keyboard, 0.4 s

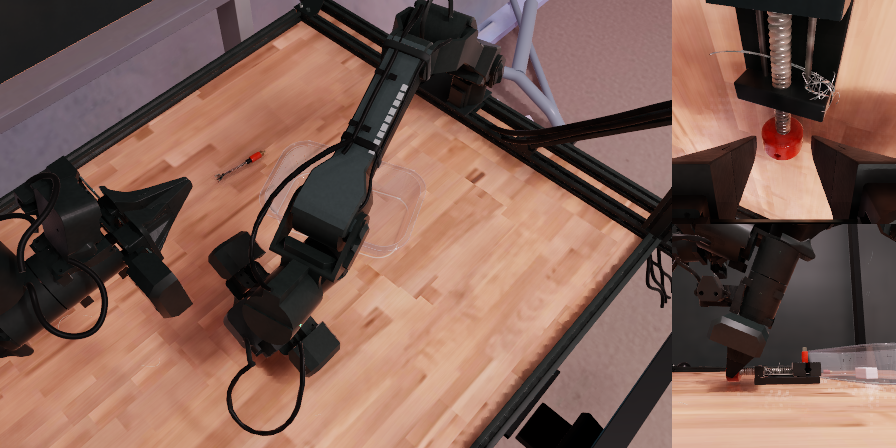R -110 704 315, -53 85 -3, 64 38 -67, 42. Camera 735, 0 83 55, 100 0 0

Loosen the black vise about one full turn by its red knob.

> d2 f2 s2 i8 q1 j7
